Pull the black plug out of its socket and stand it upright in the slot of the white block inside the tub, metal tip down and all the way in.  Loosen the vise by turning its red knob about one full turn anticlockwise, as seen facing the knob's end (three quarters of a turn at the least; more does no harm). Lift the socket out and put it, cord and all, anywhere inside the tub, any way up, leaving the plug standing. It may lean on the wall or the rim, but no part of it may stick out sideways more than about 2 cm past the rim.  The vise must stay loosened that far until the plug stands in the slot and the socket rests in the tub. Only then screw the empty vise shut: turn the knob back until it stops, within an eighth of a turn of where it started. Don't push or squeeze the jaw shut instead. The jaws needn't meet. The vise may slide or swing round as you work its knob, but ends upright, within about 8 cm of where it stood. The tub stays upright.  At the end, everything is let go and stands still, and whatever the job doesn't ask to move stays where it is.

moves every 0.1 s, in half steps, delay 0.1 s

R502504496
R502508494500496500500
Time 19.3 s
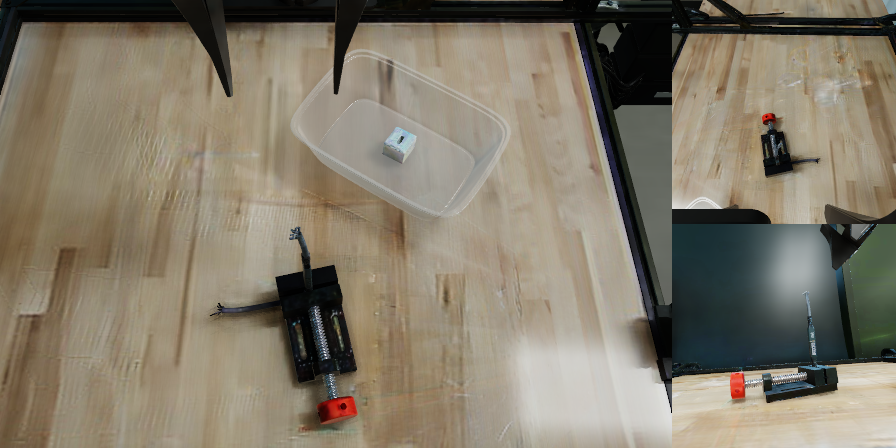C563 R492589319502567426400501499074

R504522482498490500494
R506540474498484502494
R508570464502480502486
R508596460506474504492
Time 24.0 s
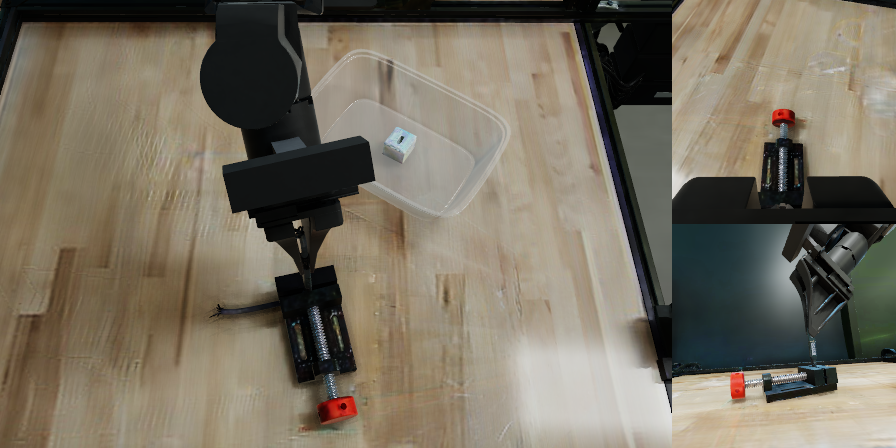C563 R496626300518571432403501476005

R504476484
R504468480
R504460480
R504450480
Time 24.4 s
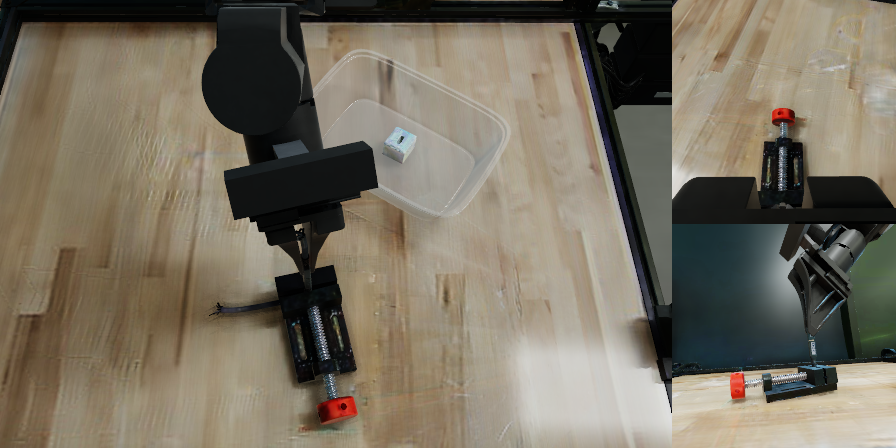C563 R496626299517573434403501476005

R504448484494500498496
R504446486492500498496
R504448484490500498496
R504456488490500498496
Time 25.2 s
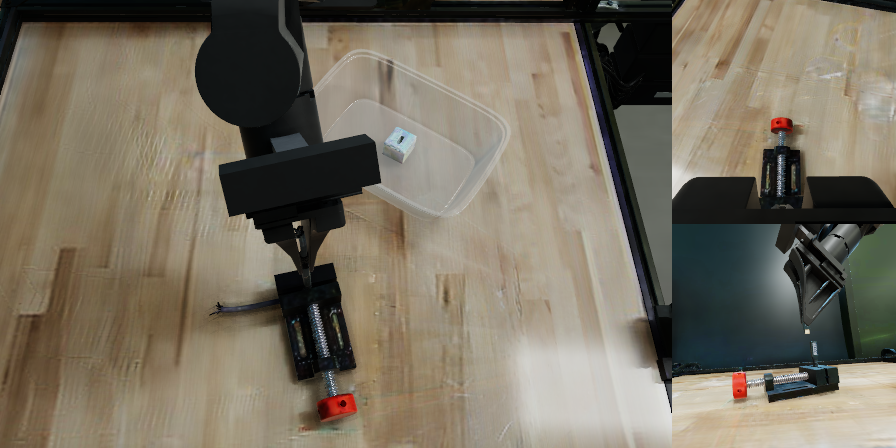C563 R496622298517573434403501476005

R504468496494500498496
R504470494492500498496
R504478494494500498496
R504490498
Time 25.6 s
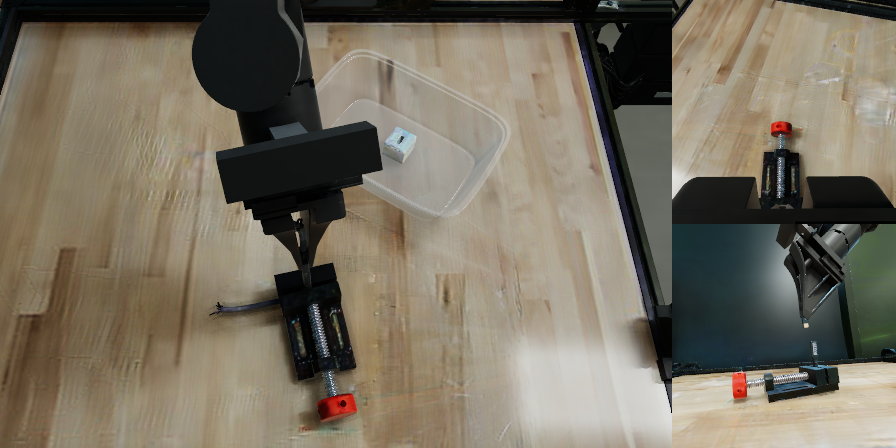C563 R496618298517572432403500476005

hold
R502504500
R500504500
R500504500
R500504500
R500504500
R500504500
R500504500
R500504500
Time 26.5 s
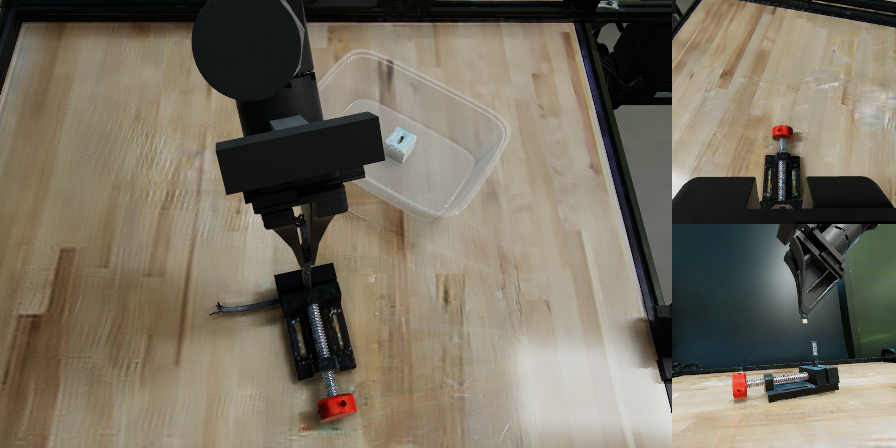C563 R496617297517571431403501476005

R500504500
R500504500
R500504500
R500504500
R500504500
R500504500
R498504500
R500504500
R500502502500504500496
R498502502
R500502514500516500496
R504502524500524500496
R512506550500538500496
R517502570500548500496
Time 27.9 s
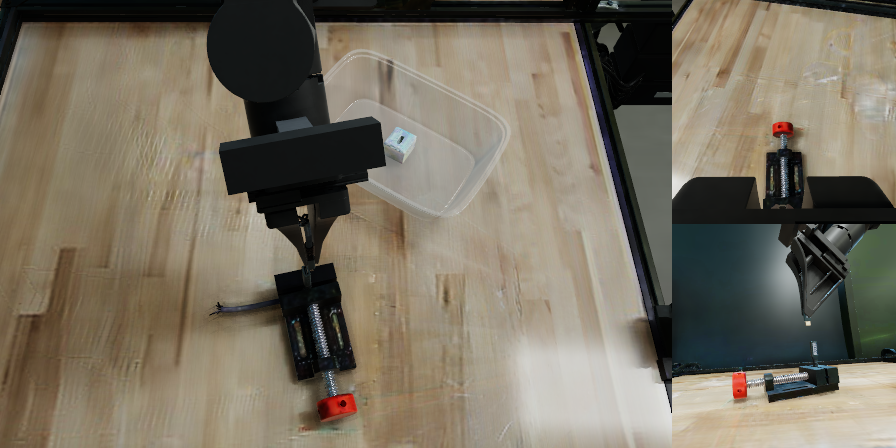C563 R497619299514572432402502482005

R517496578498554500496
R515496578496558500496
R503500560498550502496
R501508566500552502496
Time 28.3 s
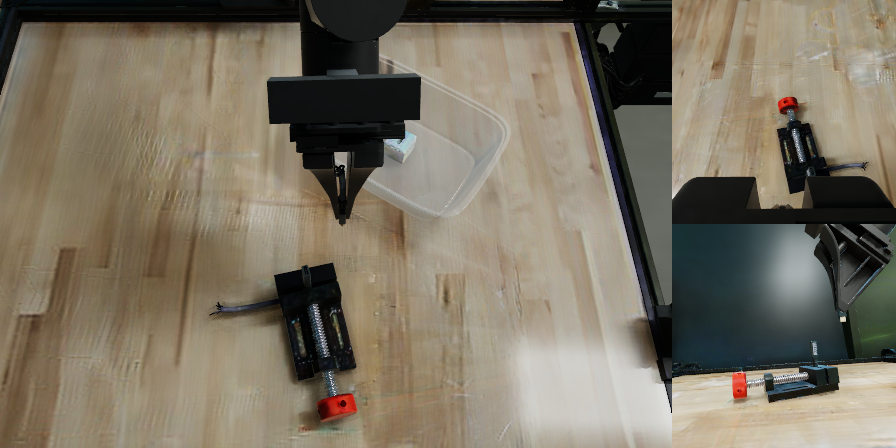C563 R504619311501572431400502501005

R501512574502556502496
R495512568504548504496
R501510576504548504496
R501510580502554504496
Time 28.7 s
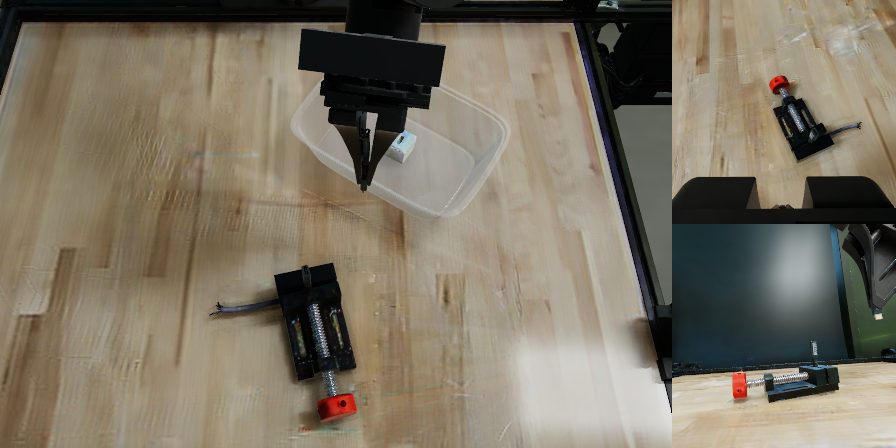C563 R508620319487572432402502520005

R493510568502546504496
R499514576502546504496
R499518578502550504496
R493516566502542506496
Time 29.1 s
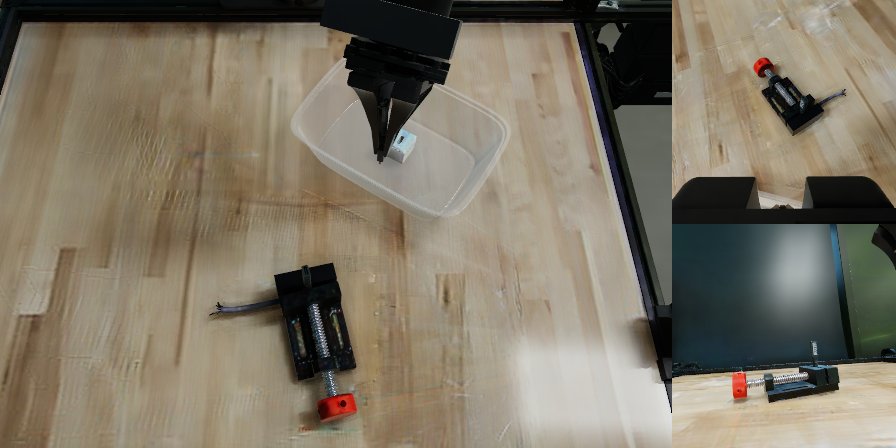C563 R512621329475573437408502539005

R503524564500534504496
R503530556496530504496
R502532548496526504496
R502540544498516506496
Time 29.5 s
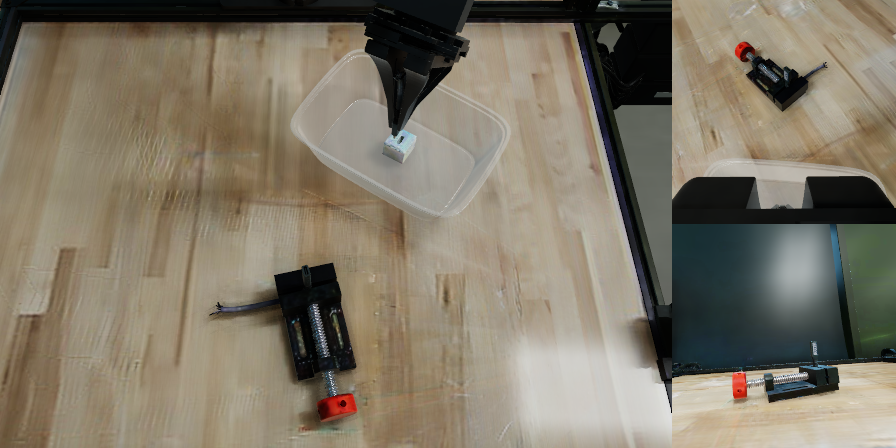C563 R517624338467573440414503550005

R494538532498514506496
R492536526498510506496
R494530522498506504496
R496524516498504504496
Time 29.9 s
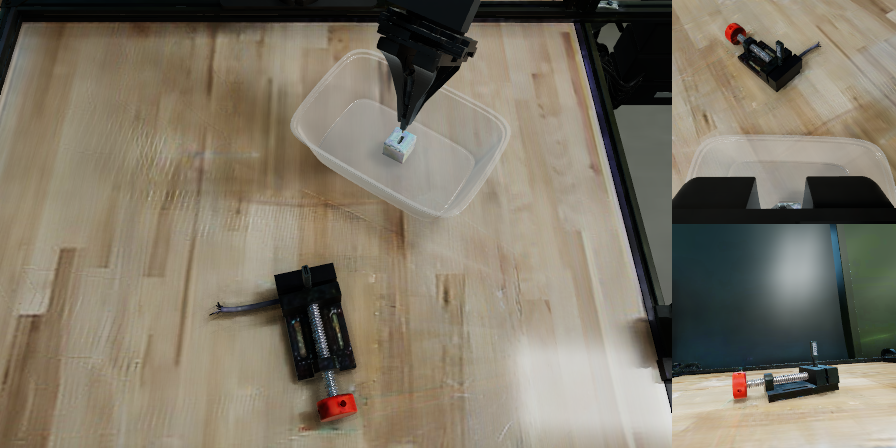C563 R519629343464573442416502554005

R494516510498504504496
R494516506
R492518506
R490520508498500506496
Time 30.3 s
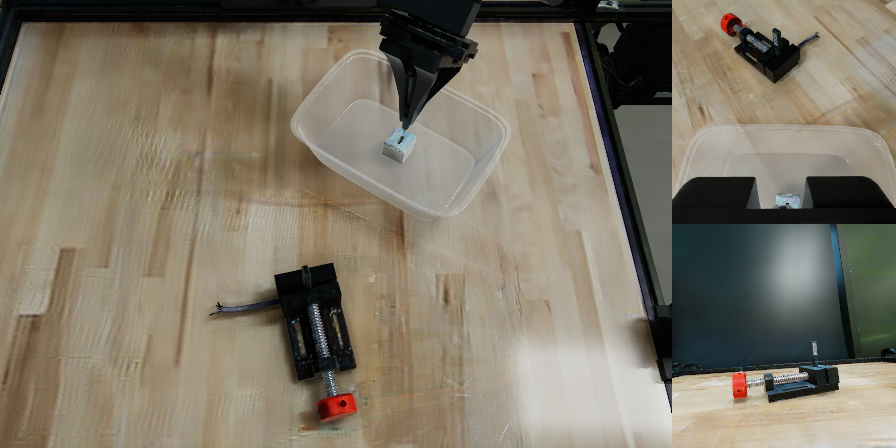C563 R520632344464573442416502555005

R492522508498498506496
R492516504498498506496
R492512502498500506496
R492506500
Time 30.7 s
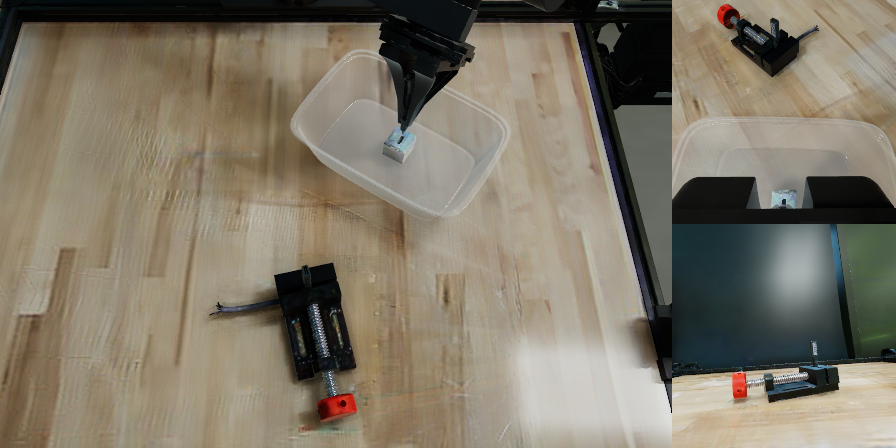C563 R519634346464573443416501554005

R490504500
R490502500
R490502500
R492502500
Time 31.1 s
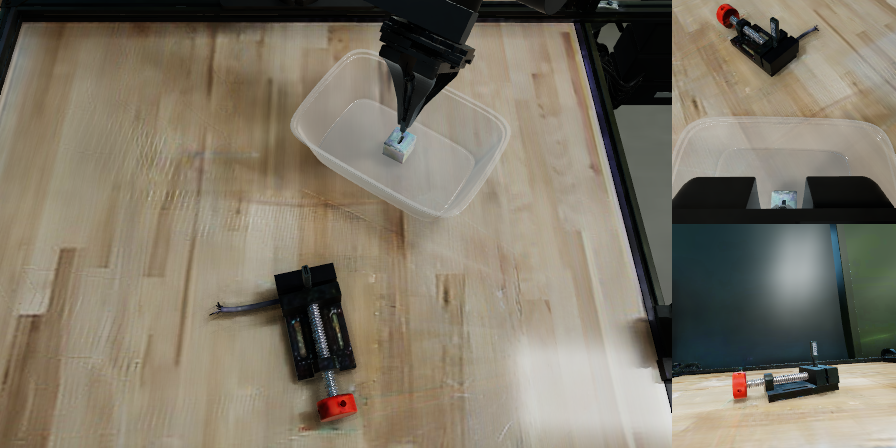C563 R519634346463573442416501555005

R494502500
hold
hold
hold
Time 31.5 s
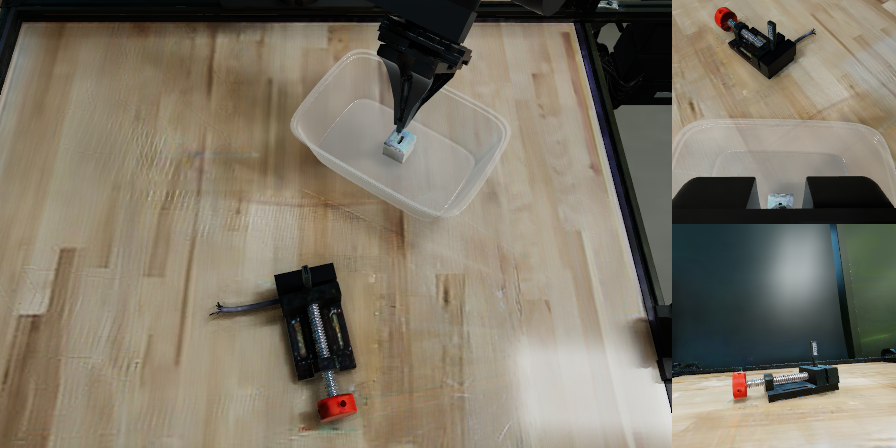C563 R518635346462572442416500555005

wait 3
R502504500
R502506500
R502510500500502500496
R502510500
R502510500
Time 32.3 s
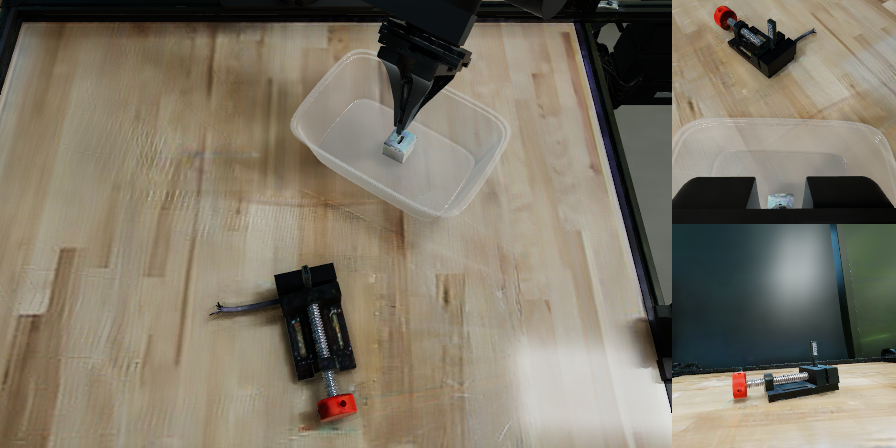C563 R518635346462572442416500555005

R502508500
R502506500
hold
hold
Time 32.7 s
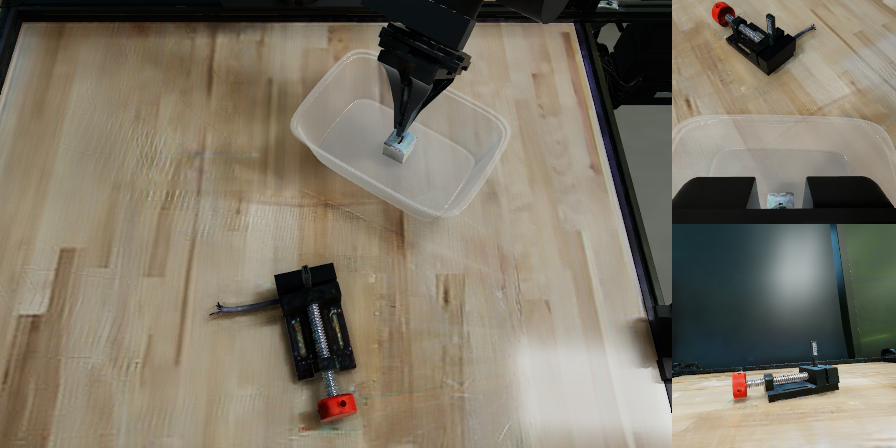C563 R519637346461572442417500555005

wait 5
R500502500
hold
R500504500
R500506500
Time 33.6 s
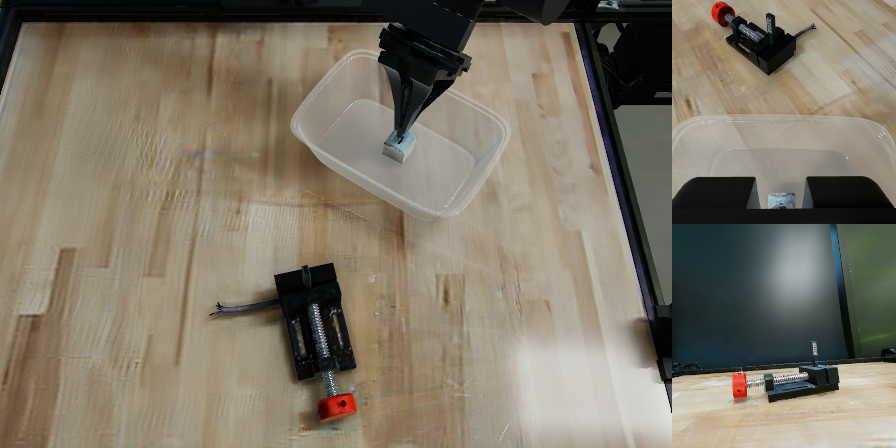C563 R519637346461572442417500555005

R500508498
R500508498
R500508498
R500508500
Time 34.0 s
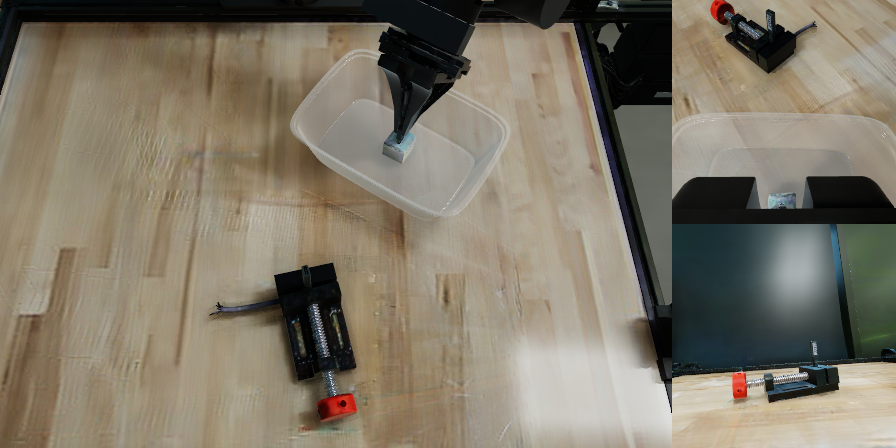C563 R519638346461572442417500555005

R500508500
R500506500
hold
hold
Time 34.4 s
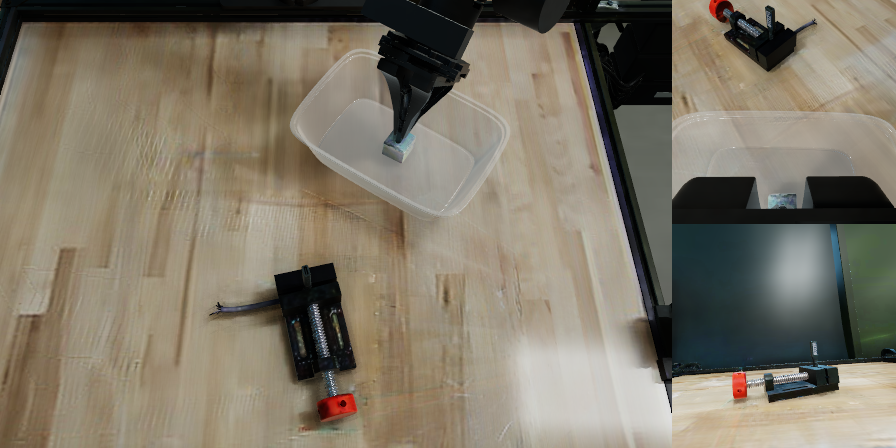C563 R519639346461572442417500555005

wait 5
R500504500
R500504500502500500540
R500504500502500500540
R500502500502500500540
